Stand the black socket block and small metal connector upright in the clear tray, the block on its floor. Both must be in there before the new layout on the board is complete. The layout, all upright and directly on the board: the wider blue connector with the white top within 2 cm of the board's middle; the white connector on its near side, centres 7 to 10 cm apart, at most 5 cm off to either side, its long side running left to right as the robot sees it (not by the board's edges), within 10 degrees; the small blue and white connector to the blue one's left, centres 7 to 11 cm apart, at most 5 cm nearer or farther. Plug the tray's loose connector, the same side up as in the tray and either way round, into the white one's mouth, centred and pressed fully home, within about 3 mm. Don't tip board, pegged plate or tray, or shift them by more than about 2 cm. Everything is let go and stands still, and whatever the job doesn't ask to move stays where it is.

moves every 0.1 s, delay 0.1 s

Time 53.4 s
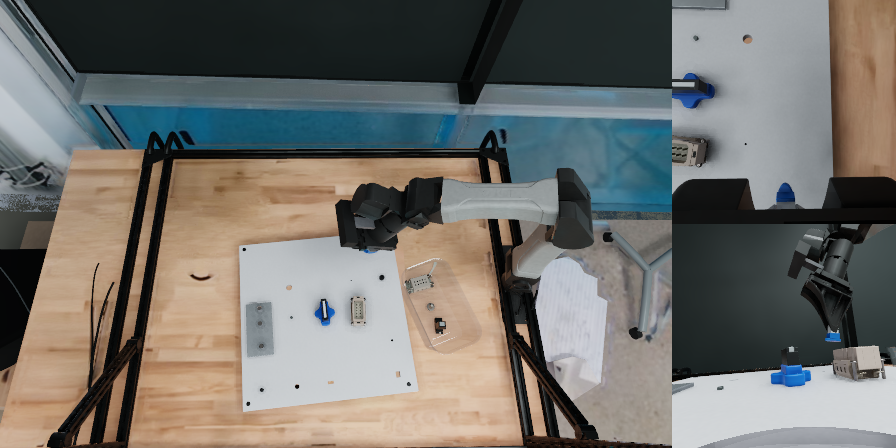C566 R521736337455589496485497599014

R481497435499508495490
R481503438499509494490
R479500440500510496490
R476496440500510498490
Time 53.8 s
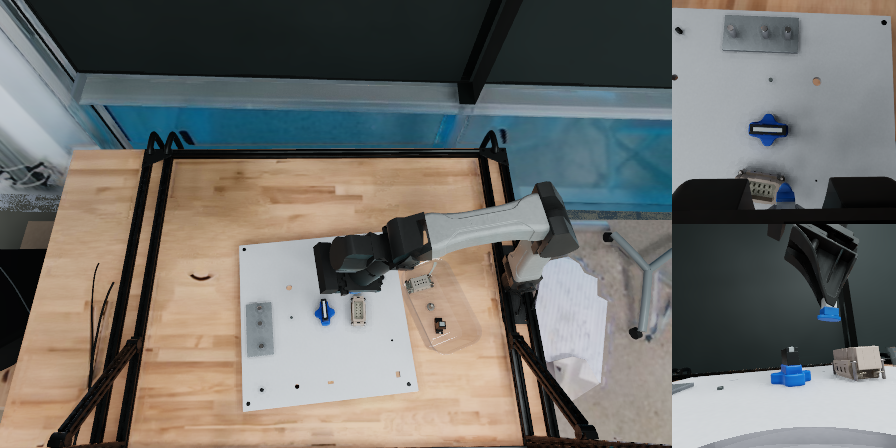C566 R512733311457590492483501598014

R474495439500509499490
R470507441499509502490
R466519445498509504490
R480541470502508499490
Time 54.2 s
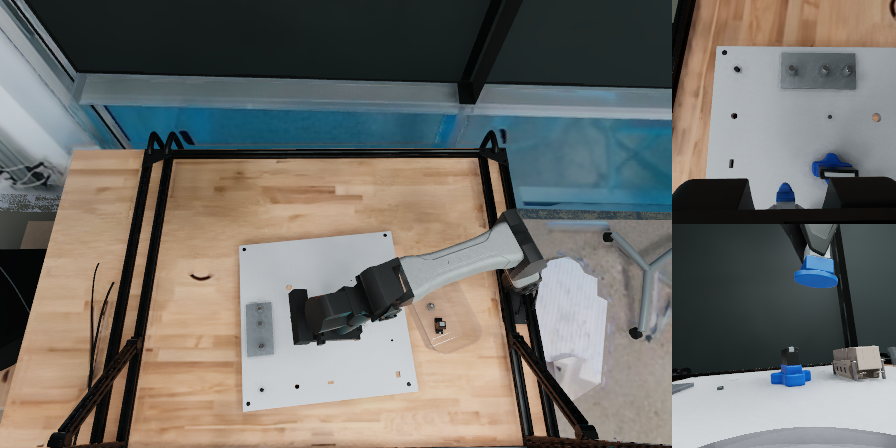C566 R502732287455589489484504599014

R489555491505507494490
R492544504505507495490
R490532508505506498490
R495522510504504498490
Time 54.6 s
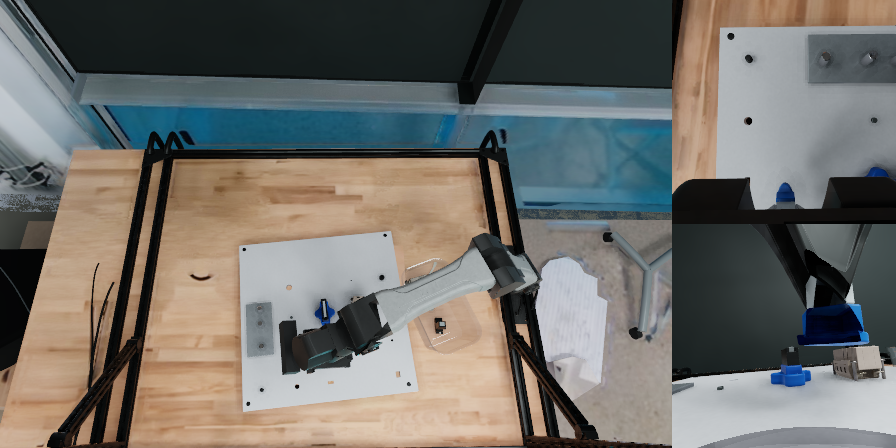C566 R500746280462592492486503599014

R499518512504503497490
R499514512503502498490
R499512511503502498490
R499510511503502499490
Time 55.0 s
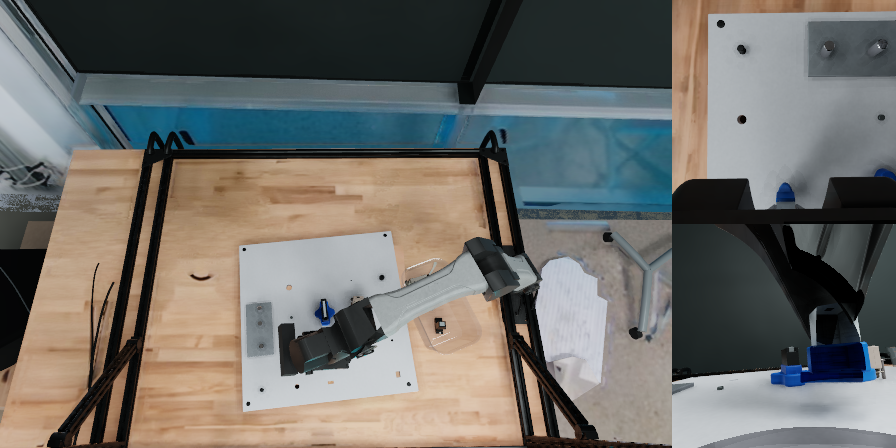C566 R500749280465593493487502599014

R499509511503503499490
R499509511502503499490
R499509511503503499490
R499509510503502499490
R499507507
R499505504
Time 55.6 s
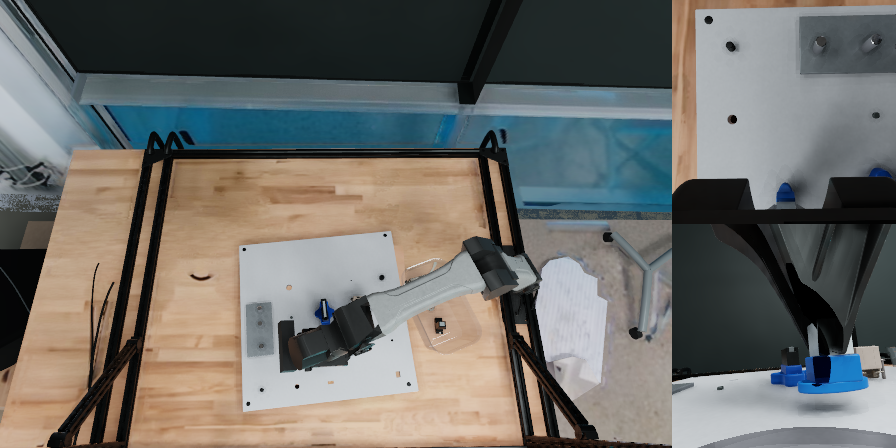C566 R500750282466594495488501599014

R499502502
hold
R498499499
R497498499
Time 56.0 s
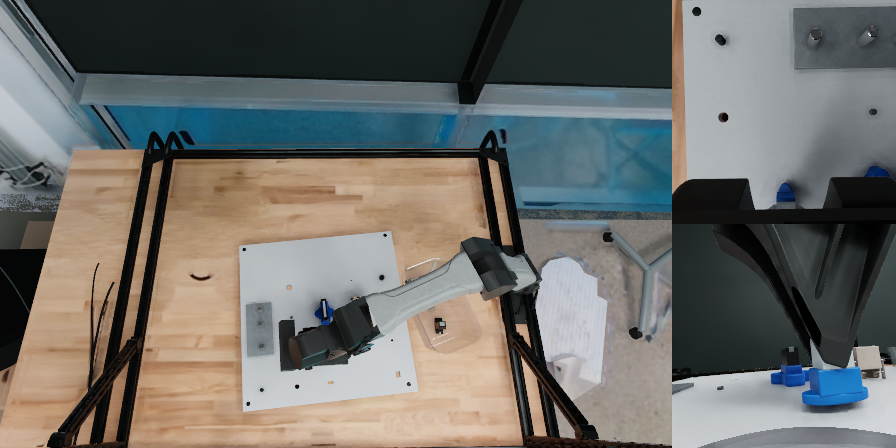C566 R500752283466594497489499599014

R498498499
R499498499
R499498499
R499498499
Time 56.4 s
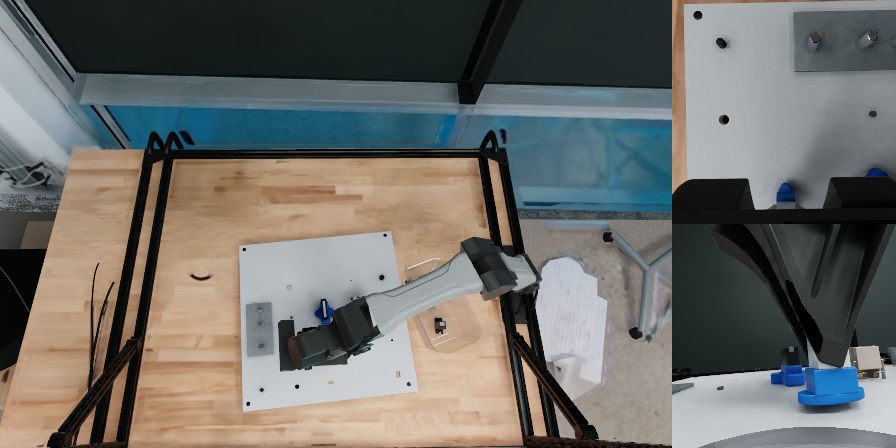C566 R500752283466594497489499599014

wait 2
R499497499499500500528
R499496499499500500528
R501485500498500502526
R503473500497500505506
R515458510497499505500
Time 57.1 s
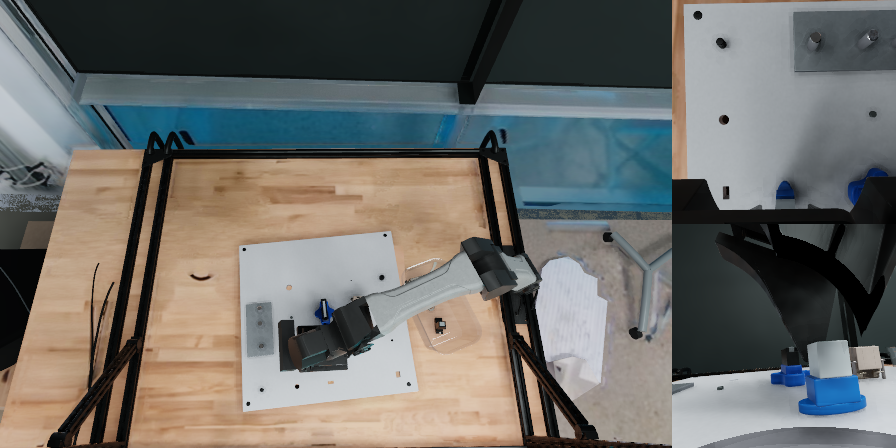C566 R500752283466594497489499599040

R528443519497497504500
R539442530497496507500
R545451538497493509500
R556473545500491505500
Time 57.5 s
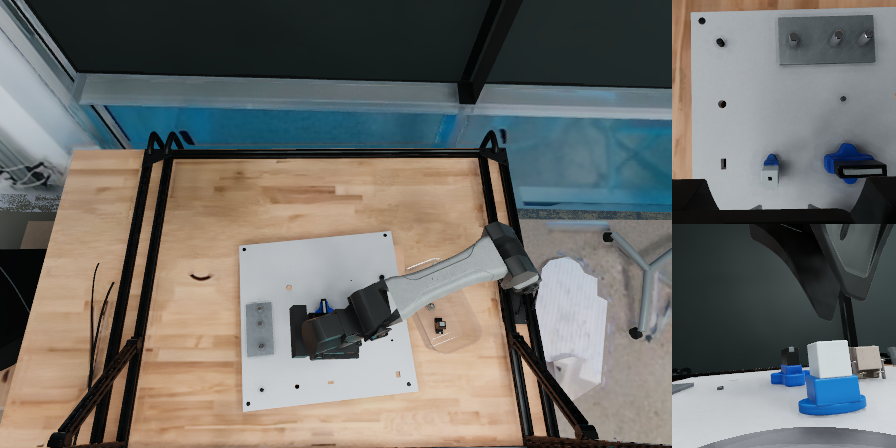C566 R507741289462592496489500599040

R558489545502489503500
R558497543502488502500
R559498543502487502500
R564497543502487499500
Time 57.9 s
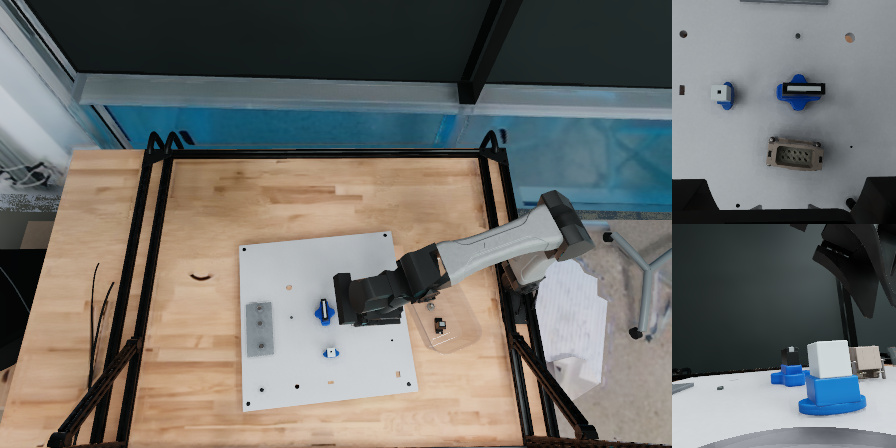C566 R528739306463593499485495599040

R569497544503487497500
R562500537502488496500
R558504531502489496500
R537506519501491498500
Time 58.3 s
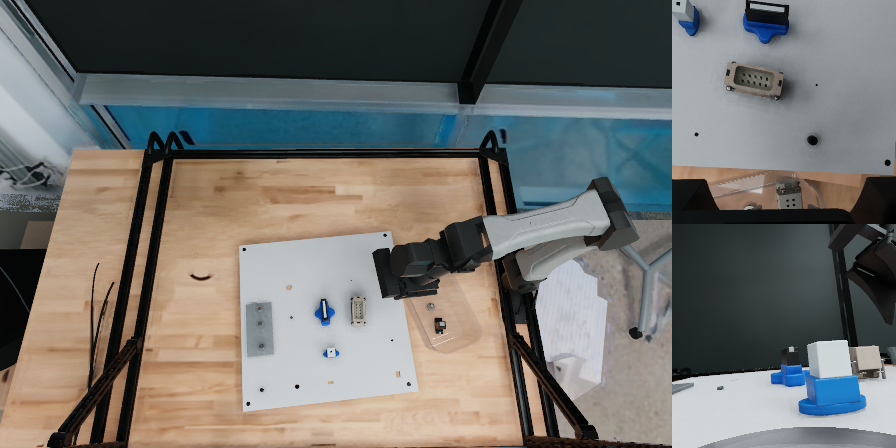C566 R544739320464593500479492598040

R520507510500493500500
R509504502499494500500
R505502498498495501500
R503499496498496502500
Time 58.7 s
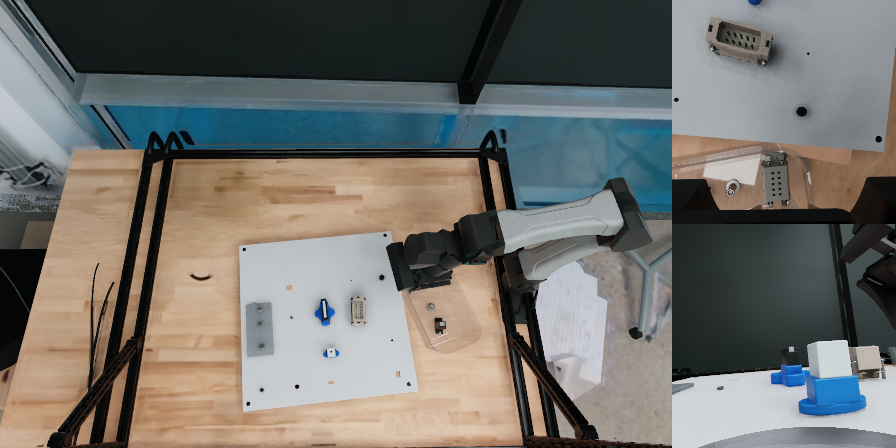C566 R552742326466594502476489596040

R503499496497496502500
R503498496497496502500
R503498496497496501500
R502498496498497501500
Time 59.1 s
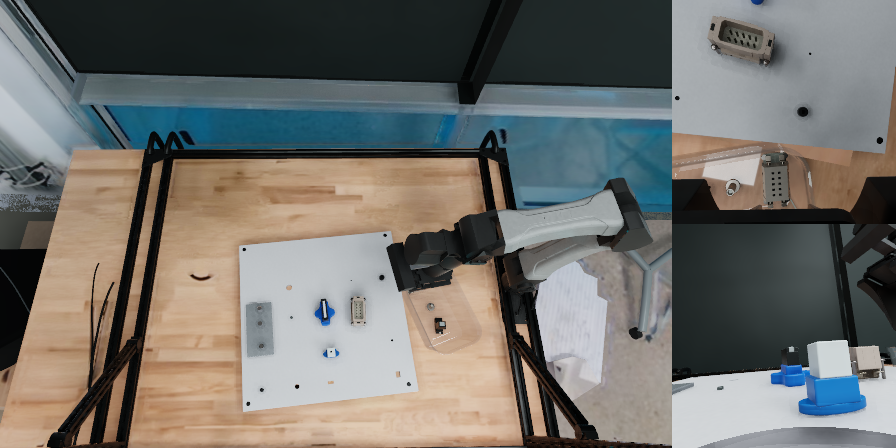C566 R552742326466594501474490596040

R501498497
R502500499
hold
hold
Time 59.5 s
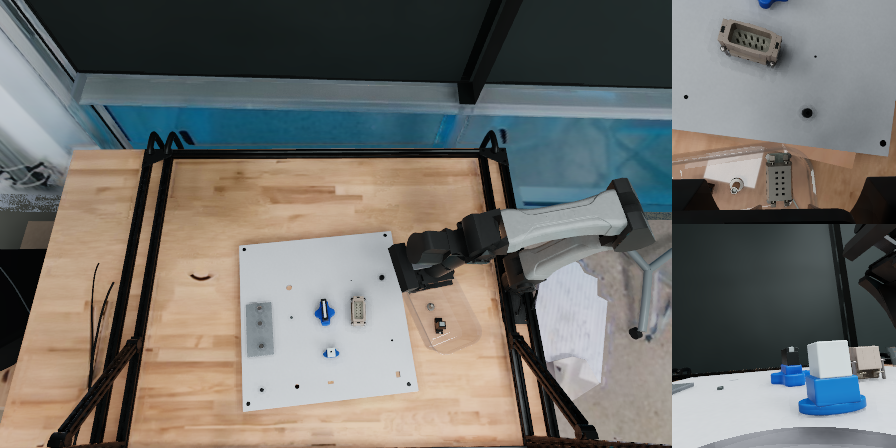C566 R553741325465594499472491596040

hold
hold
R497513500500499500500
R495526499499498501500
R495536499
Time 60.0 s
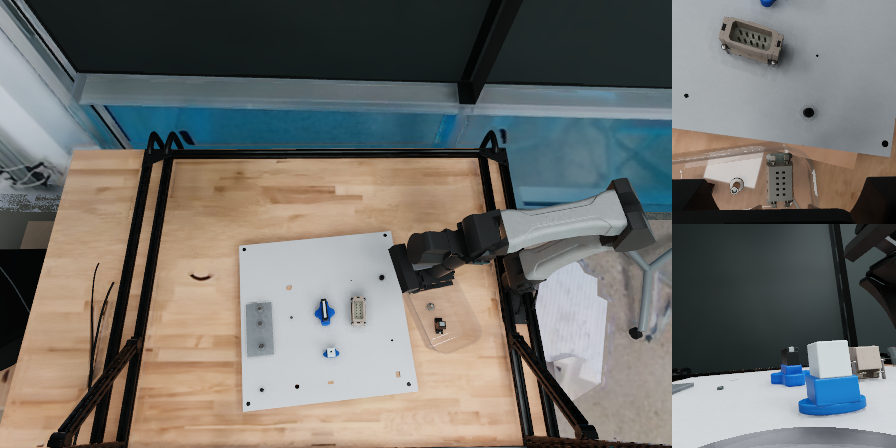C566 R553743325465594498472491596040

R493538498
R489530498
R488525498499499503500
R490517499500500502500
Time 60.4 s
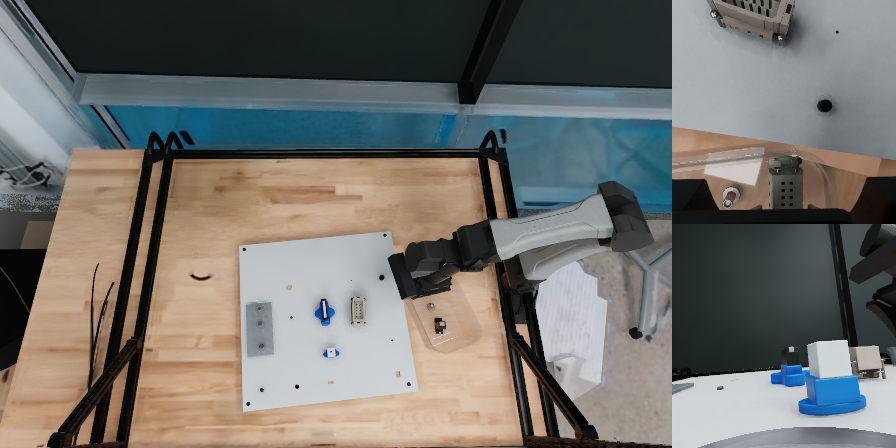C566 R554754325466594497470492595040

R493513501501501501500
R494509501
R496507501
R497505501
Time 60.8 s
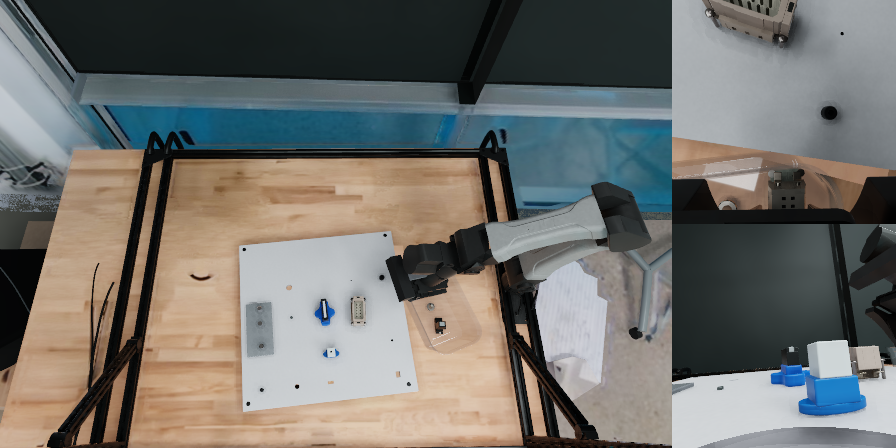C566 R553757325464593497470492595040

R498505501
R499505502
R500504501
R500502501
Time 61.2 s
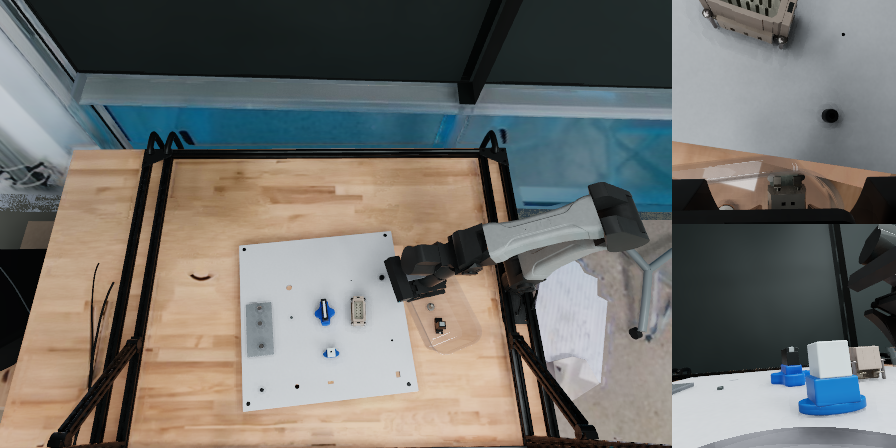C566 R552758325465594497470492595040

hold
hold
R500500501501501500460
R500500501501501500460
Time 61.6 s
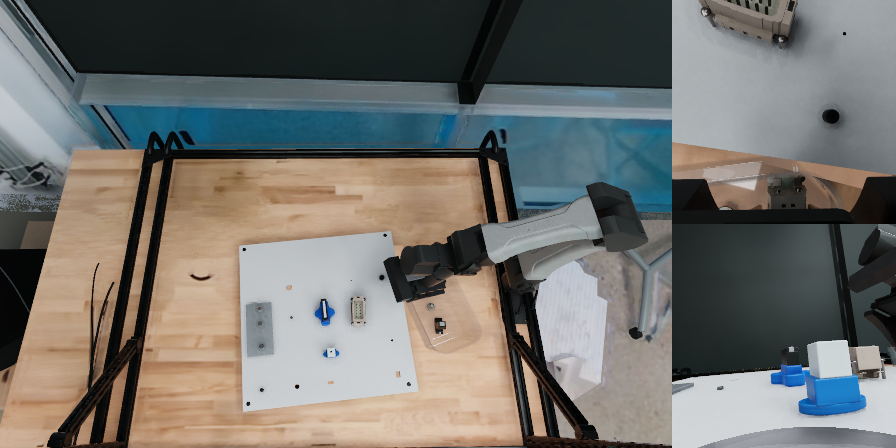C566 R552758325465594497470492595036

R500500501501501500469
R500500501500501500469
R500500501500501500469
R500484501500501501490
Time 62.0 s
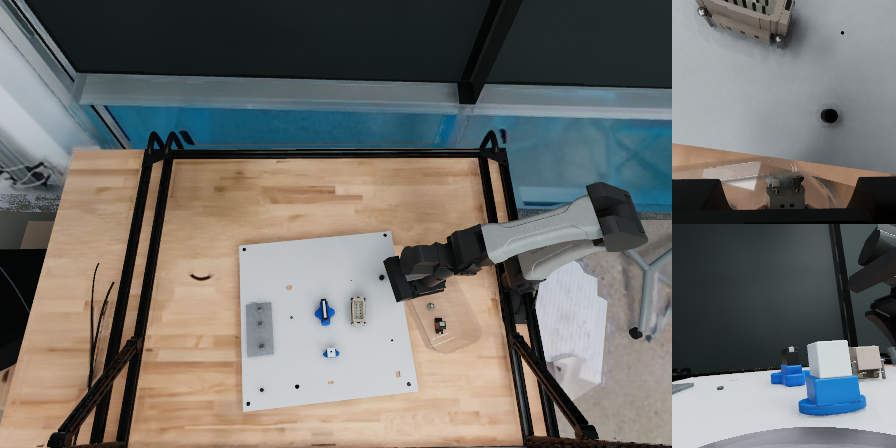C566 R552758325465594498471492595031

R499468500
R501445499500498502490
R500425498499496503490
R490426491501481503490
R484438484504466498490
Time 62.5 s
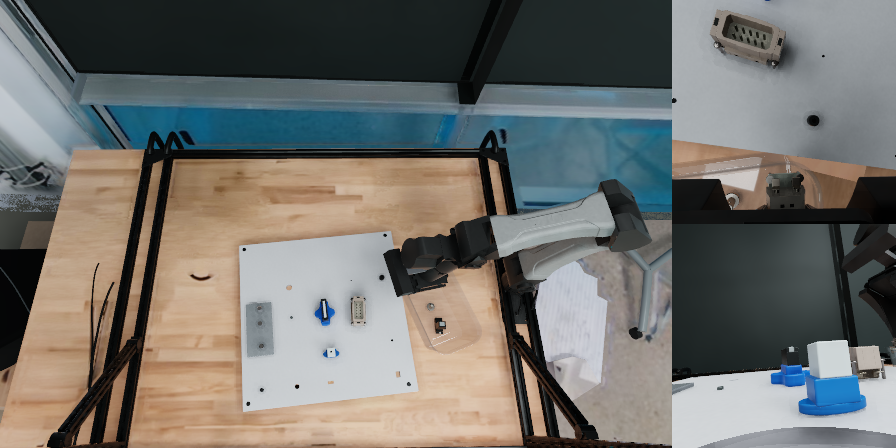C566 R551748325464593498471491595031

R474463477508453498490
R466481472509446499490
R462491471508442503490
R456491471508440507490
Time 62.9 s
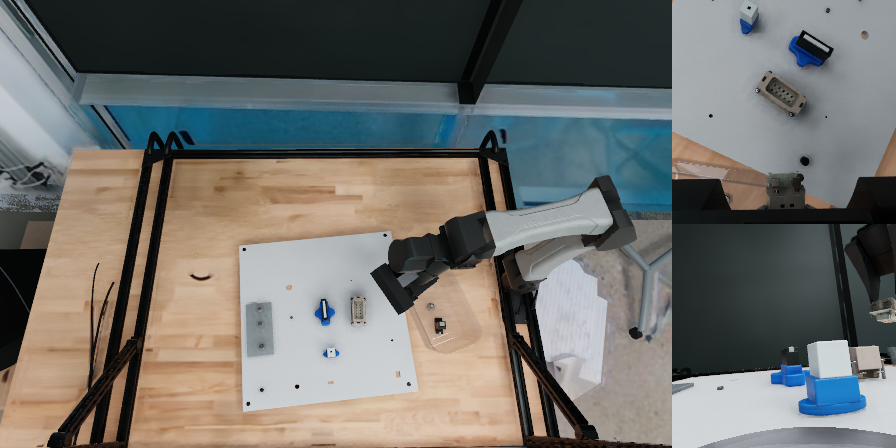C566 R538733319463593491438482576031

R451489468506439510490
R446489465505438512490
R444490464503444513490
R445492464501451512490
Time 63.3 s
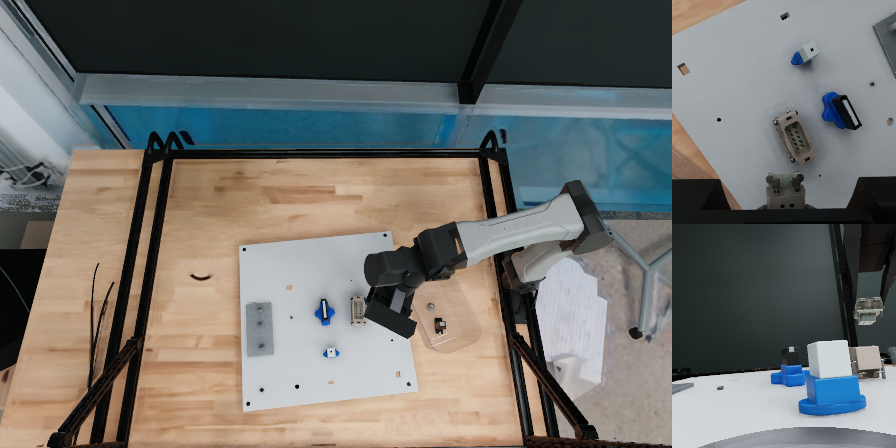C566 R526735313469593481409476533031

R464499474500466506490
R481505484500479501490
R494502490499487499490
R497496491498491500490
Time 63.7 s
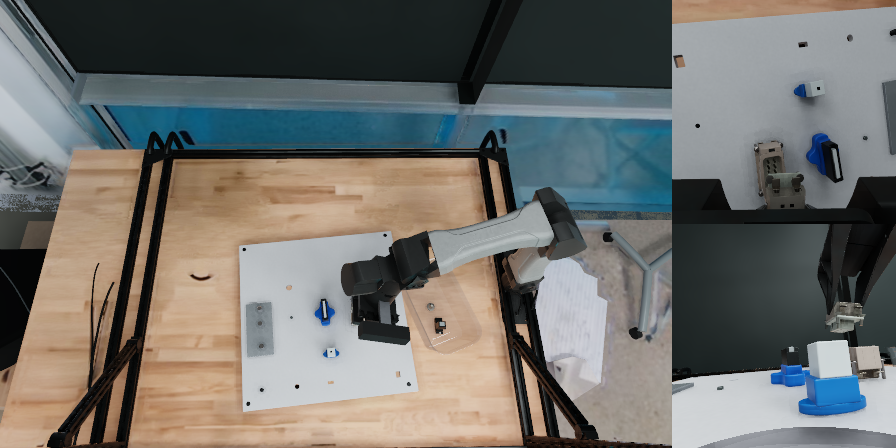C566 R516738309473593476404474505031

R498492491497493501490
R498490491497494501490
R498490491497494501490
R498490491497495501490
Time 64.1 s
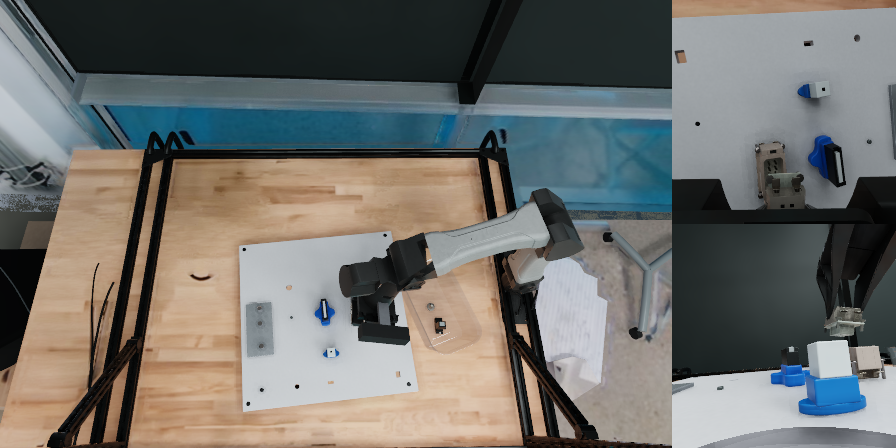C566 R515739308474594476403474503031

R499492492497495501490
R501496494498497500490
R503499496
R502500498
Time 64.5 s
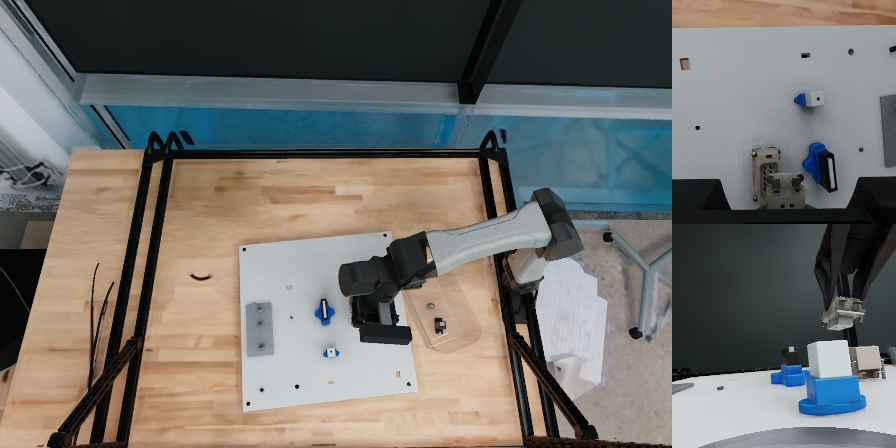C566 R515737307474593472404473500031

hold
hold
R499499501
R499499501
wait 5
R499506501501500499490
R499513501501500496490
R499518501502500495490
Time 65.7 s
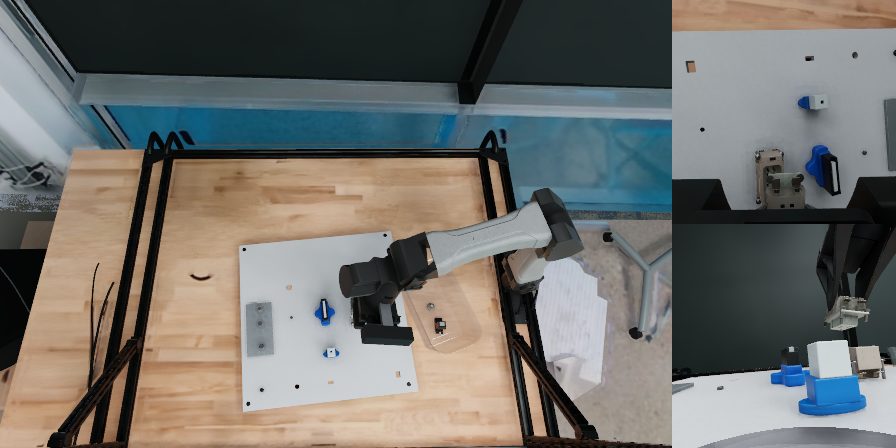C566 R515737306475593472403474499031

R500522501502500494490
R501520501502500494490
R501515501501500496490
R501511501501500497490
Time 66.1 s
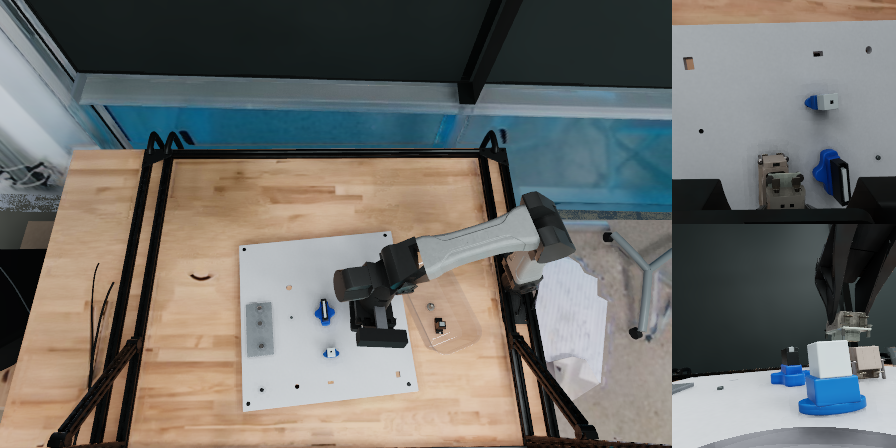C566 R515742306480594473402479499031

R501507501
R501506501
R501506501
R501506501
R501506501
R501504501
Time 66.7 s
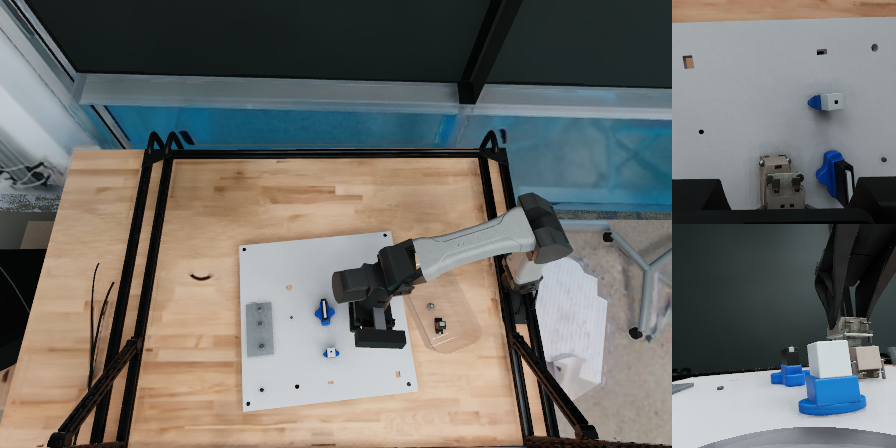C566 R515743306481595473402480499031

R501503501
R501503501
R501503501
R501503501
R501502501
R500502501
R500502501
R501502501
R501502501
R501502501
R508500497498500497490
R514497493495499495490
R518498492494499493490
R521498491493499492490
R521502491494499491490
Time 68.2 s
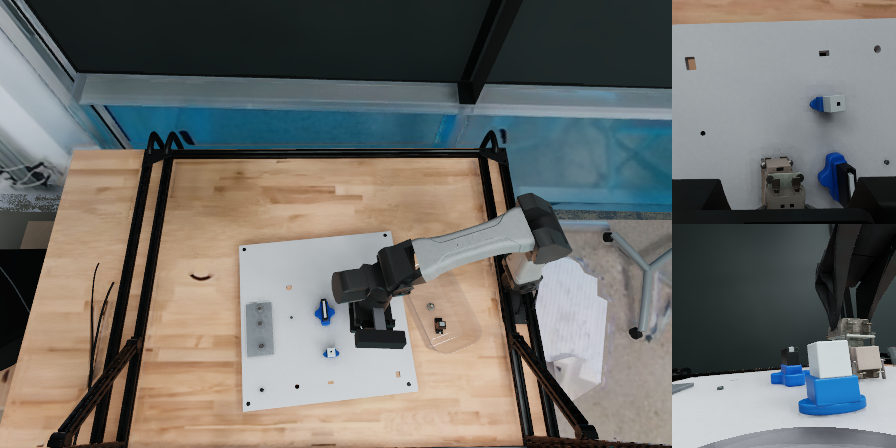C566 R516744305483594472402482498031

R516505494496499492490
R511508496498500493490
R508511498499500493490
R505510499500500495490
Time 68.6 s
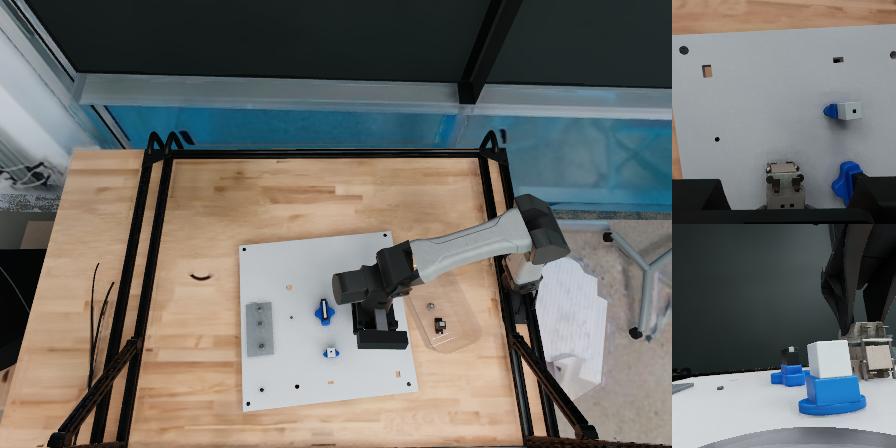C566 R518746304488595470401487498031

R502508499500500497490
R501503500500501499490
R499499500500501500490
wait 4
R499499500500501500524
R499497500500501500524
R501487501499501504524
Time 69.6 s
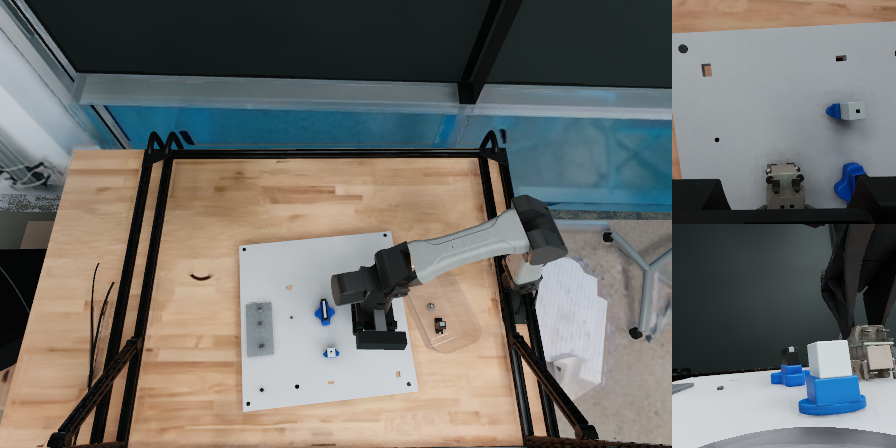C566 R518747304489595470401488498040

R503475502498501508506
R502454509497504515500
R501434515495506522500
R504430523495508523500
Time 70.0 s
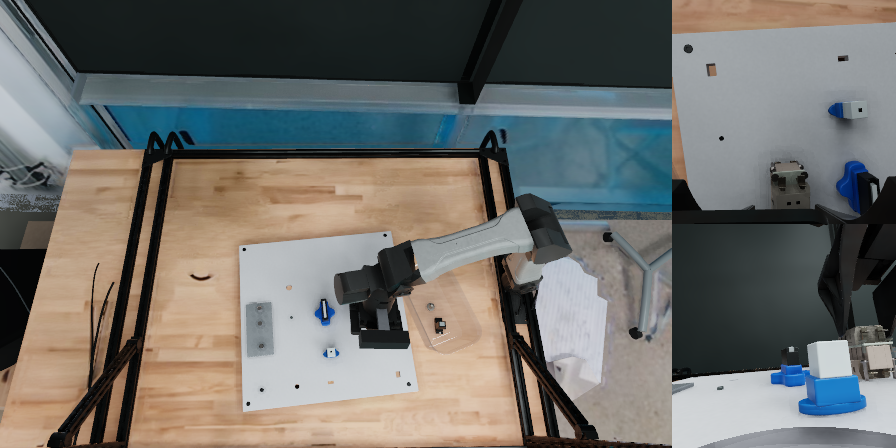C566 R519744305486594469401485498052

R508438531496509520500
R509459528498508513500
R508476520499506507500
R507487510499503504500
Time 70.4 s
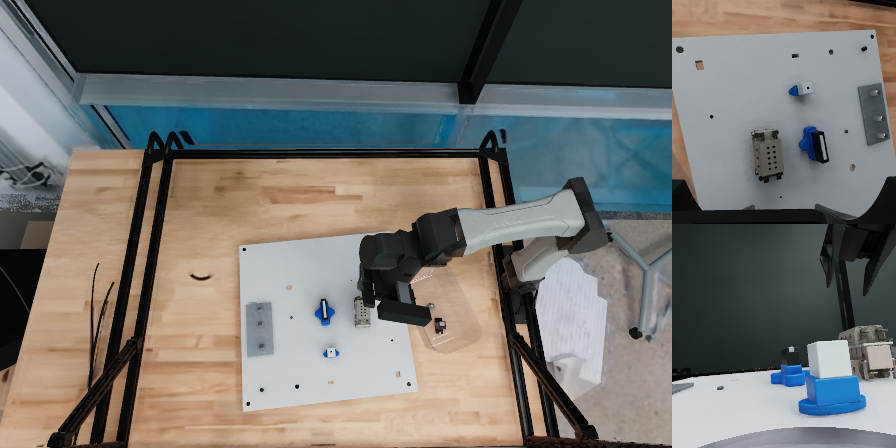C566 R520727312466588468406466507052

R507490506500502503500
R507490504500502503500
R506488504499501503500
R506488504499501503500
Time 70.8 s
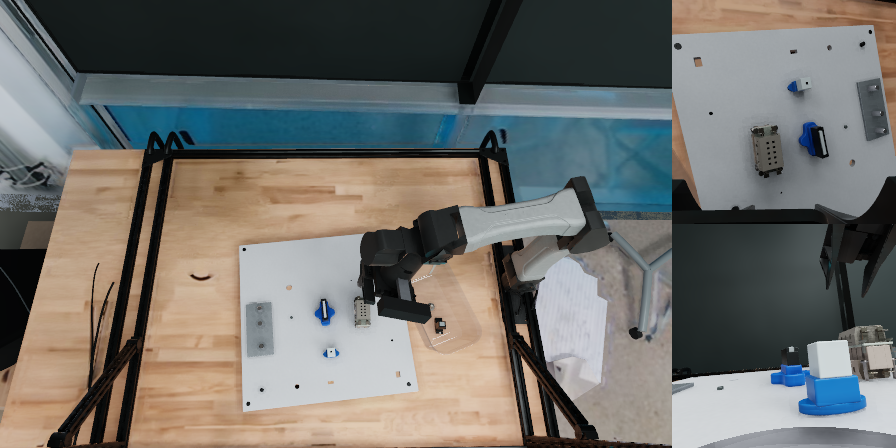C566 R520727313466588468406466508052

R506488504499501503500
R506489503500501503500
R505493502
R503499501
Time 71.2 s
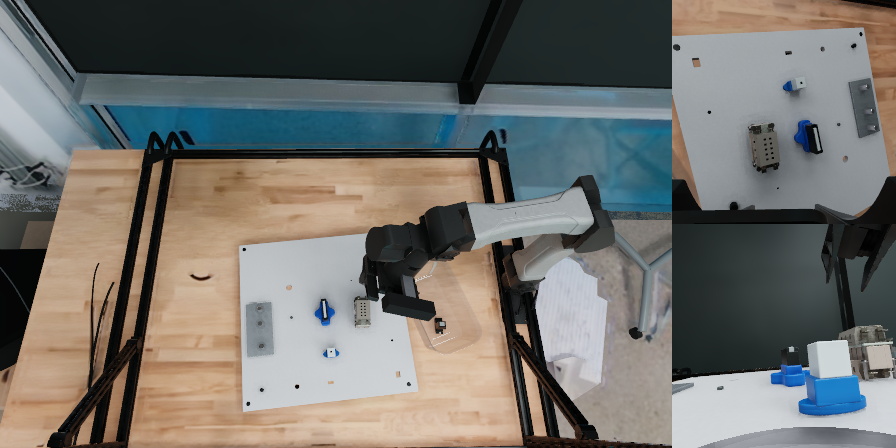C566 R521724314462587468408463509052

R502503501
R502504500
R502503500
R501503500
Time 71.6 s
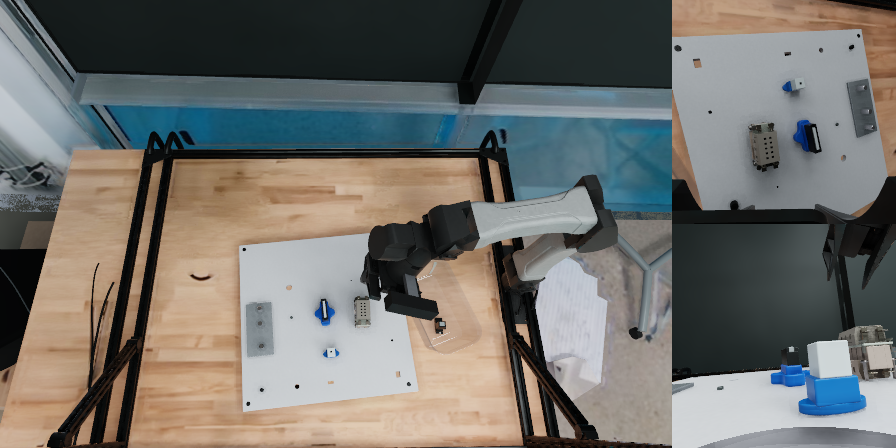C566 R521723314462587468408463509052

R500502500
R500502500
hold
hold
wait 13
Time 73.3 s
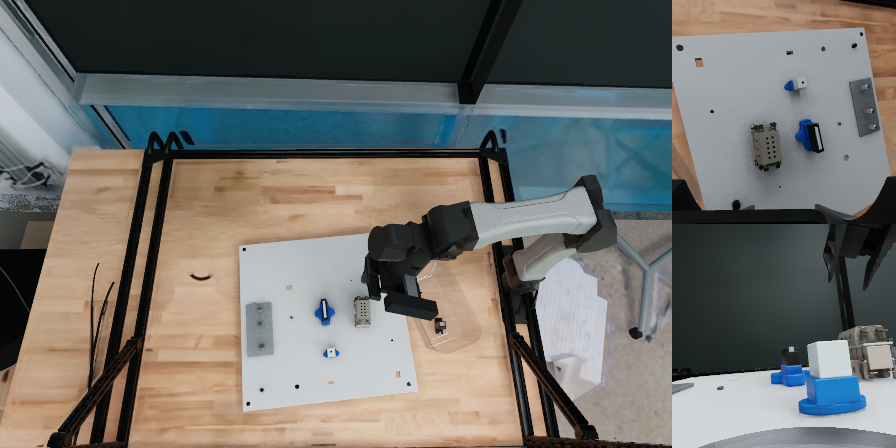C566 R522724314463587468407464509052

hold
hold
hold
hold
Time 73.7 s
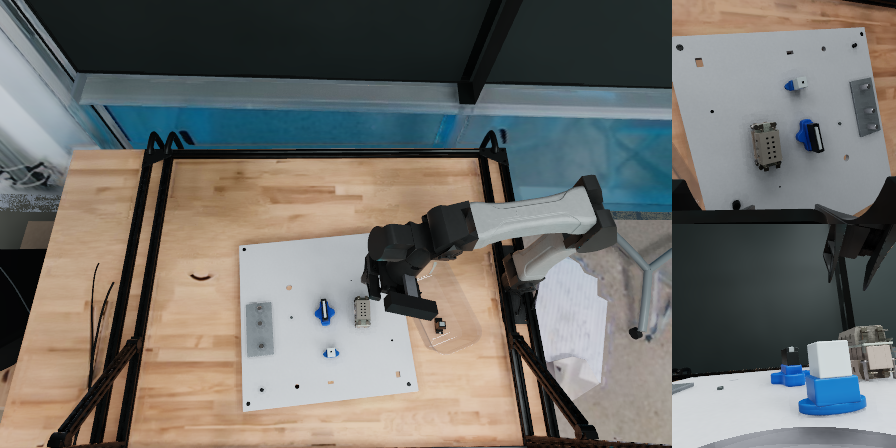C566 R522724314463587468407464509052

done
